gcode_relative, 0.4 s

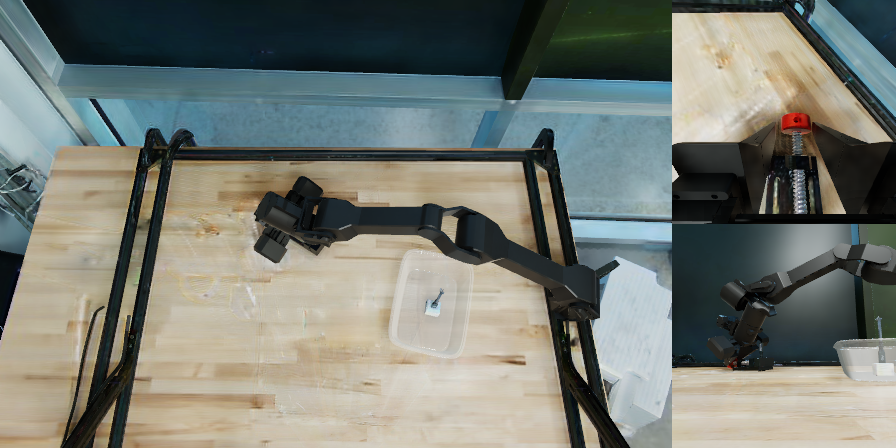R 613 -198 29, 47 -52 -71, -52 -81 25, 41. Camera 474 304 1036, 1 -43 -90, -100 -1 0

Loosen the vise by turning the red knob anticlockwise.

G91 G1 X1.3 Y-1.7 Z-2.1 A0.2 B-0.4 C-0.1 S27.5
